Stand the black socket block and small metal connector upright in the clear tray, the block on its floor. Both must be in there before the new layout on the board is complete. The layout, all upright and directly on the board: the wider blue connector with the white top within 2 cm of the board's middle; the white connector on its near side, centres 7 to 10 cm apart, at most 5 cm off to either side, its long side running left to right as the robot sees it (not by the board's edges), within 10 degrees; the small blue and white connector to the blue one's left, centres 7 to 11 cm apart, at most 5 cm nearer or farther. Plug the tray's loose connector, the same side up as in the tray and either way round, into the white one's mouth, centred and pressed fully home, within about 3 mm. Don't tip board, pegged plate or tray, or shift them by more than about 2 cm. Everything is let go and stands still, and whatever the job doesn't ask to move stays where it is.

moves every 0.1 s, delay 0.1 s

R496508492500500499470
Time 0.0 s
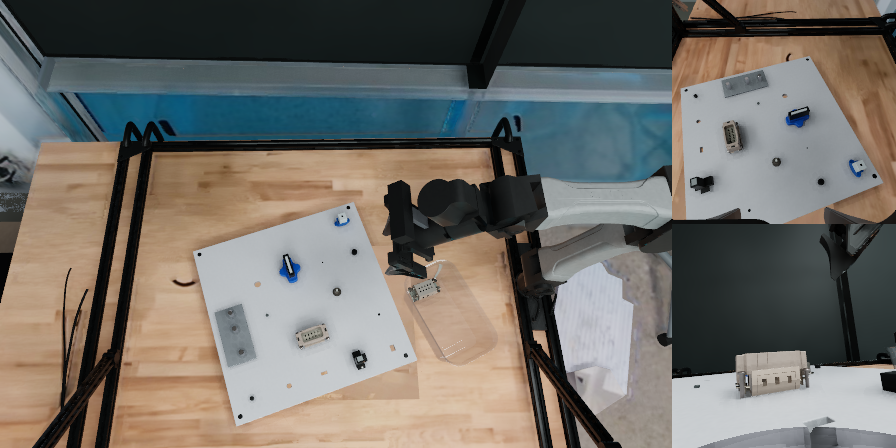C566 R525709329425566498498501600073

R492516484500500499470
R487522468500496495482
R485530457501493491500
R491550447503487480500
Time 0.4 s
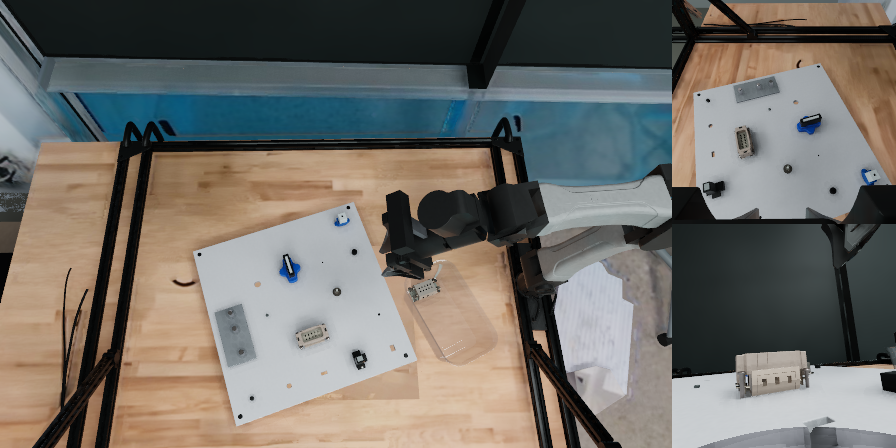C566 R522709321425565494493502600043

R499558441504483474500
R501557443506482473500
R504557446507482473500
R505550456507488478500
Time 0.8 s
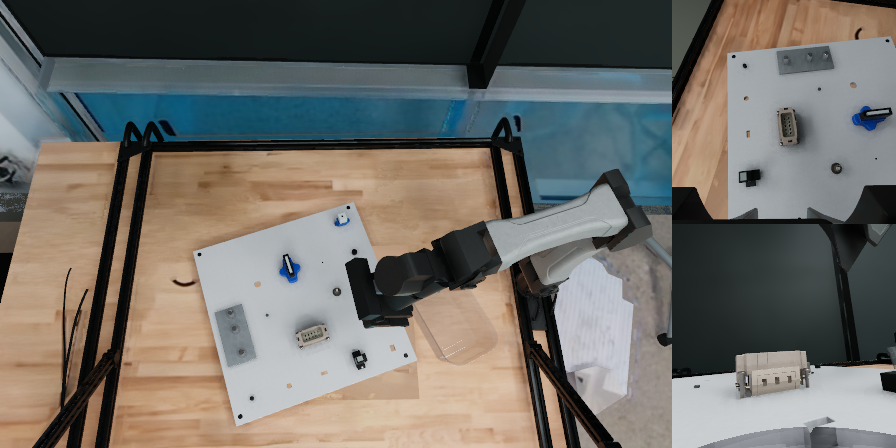C566 R518723302441579484476501597043

R507544464506492482500
R508535477505496487500
R506529487504498491500
R506522496503499493500
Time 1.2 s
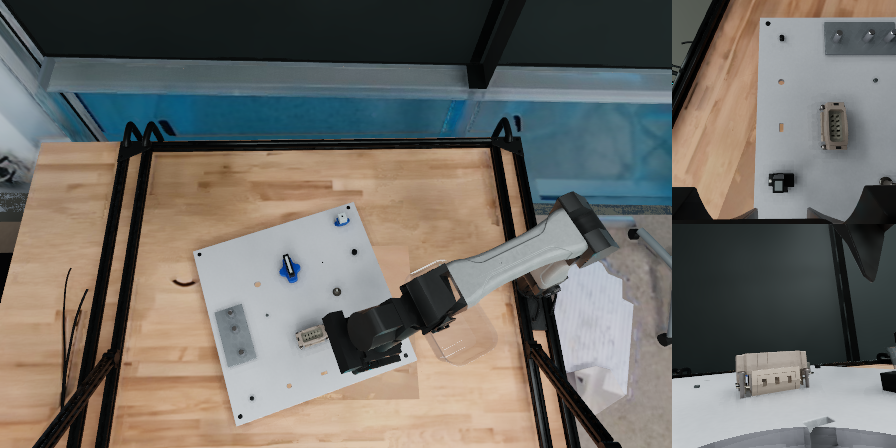C566 R517734289454587482466501594043

R505517500503500494500
R505515500503500495500
R505515501503500495500
R505515500503500495500
R505515500503500495500
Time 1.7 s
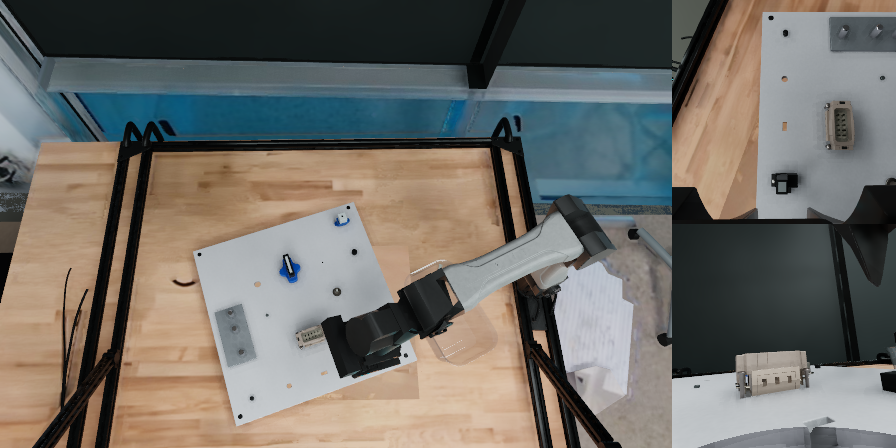C566 R517735289455587482466502594043

R504513501502500495500
R504509502502500497500
R503503503
R503501502
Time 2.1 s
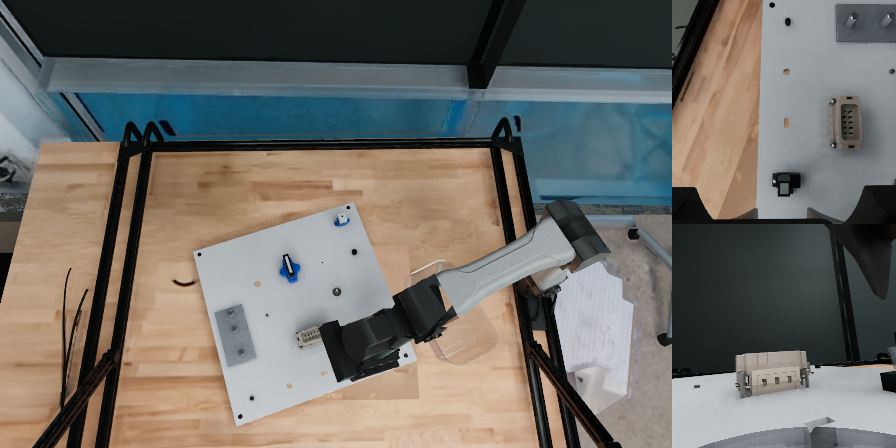C566 R517738288458589483465501594043

R503501502
R502501502
R502501502
hold
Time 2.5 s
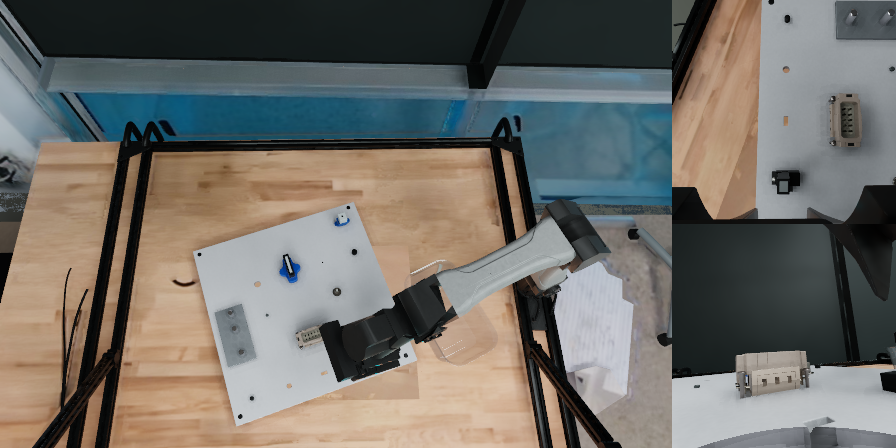C566 R518739289458589484465501594043

hold
R497509500502501497500
R494518499503501494500
R489528497503502493500
R484531496503502494500
R489526497502501495500
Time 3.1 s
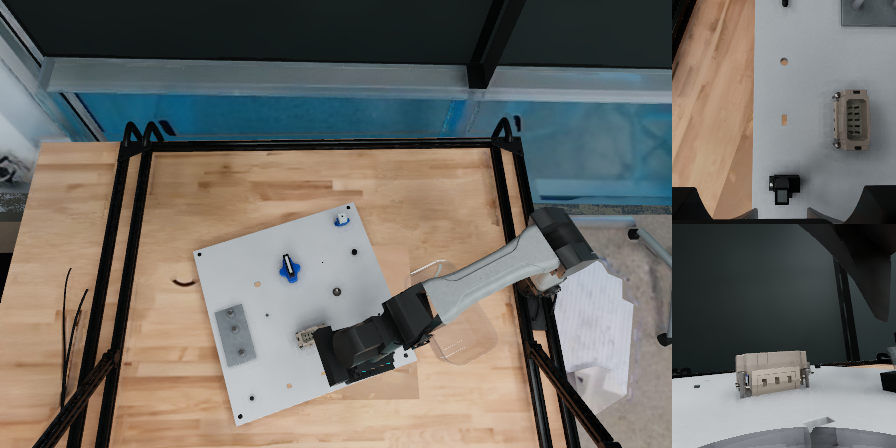C566 R517745288464592487466500594043

R491520496501499497500
R493509497
R492502496
R492498496
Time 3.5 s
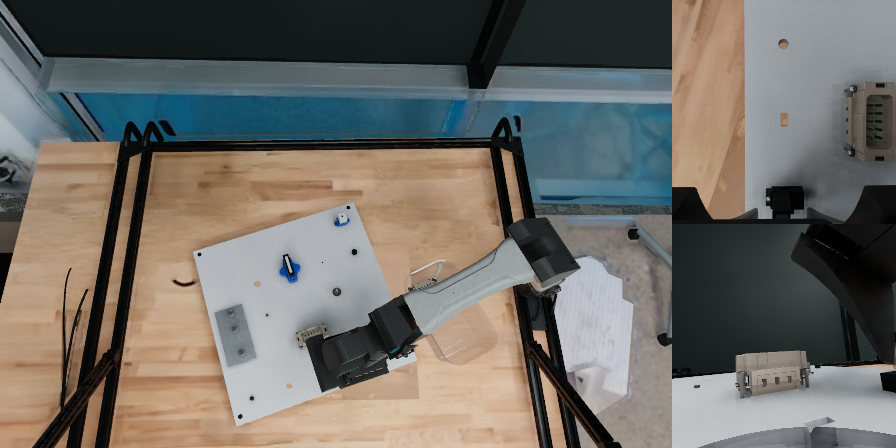C566 R517752288470595490467499594043

R492498496
R492497496
R492497496
R492498496
R494500497
R496501498
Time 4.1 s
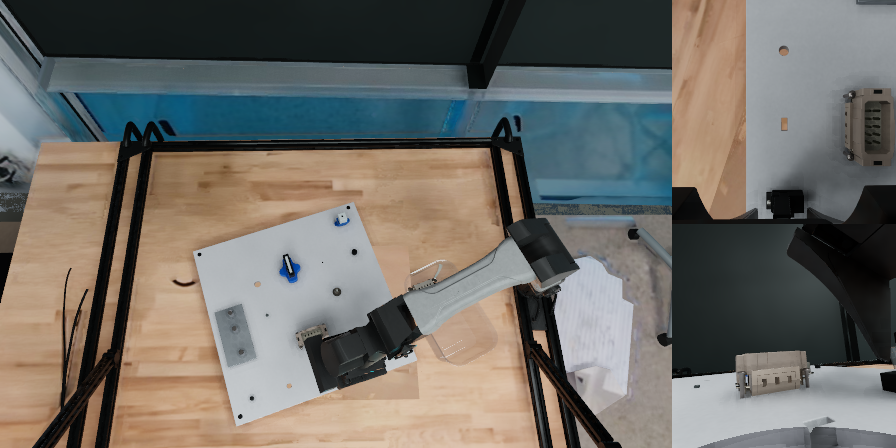C566 R515752288469594489467499594043

R497500499
R498499499
R498499499
hold
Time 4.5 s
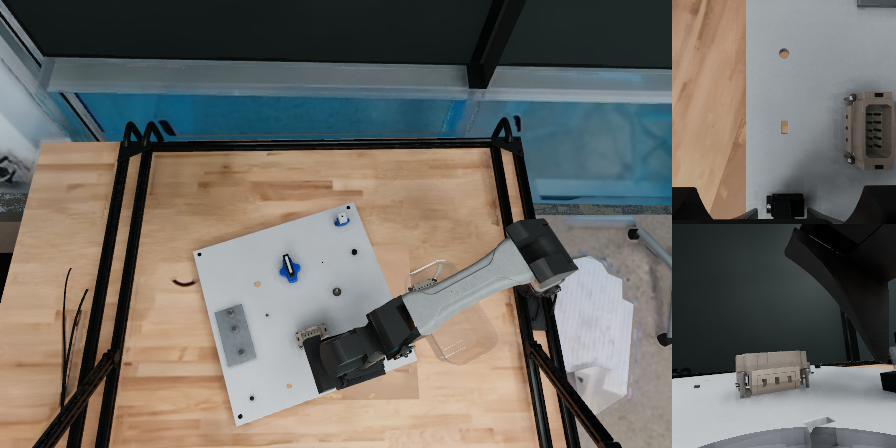C566 R515752288468594489466499594043

hold
hold
hold
R501500500500500500460
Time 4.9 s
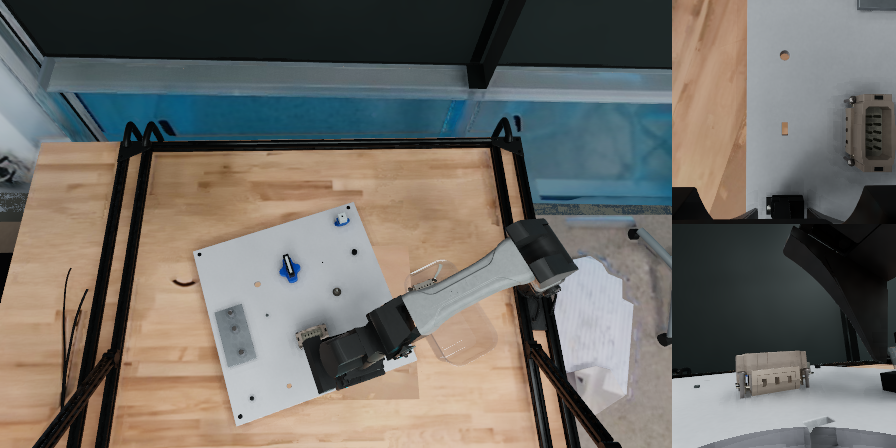C566 R514752288468594489466499594043

R500500499500500500460
R500500500500500500471
R500500500500501500492
R500500501500501500494
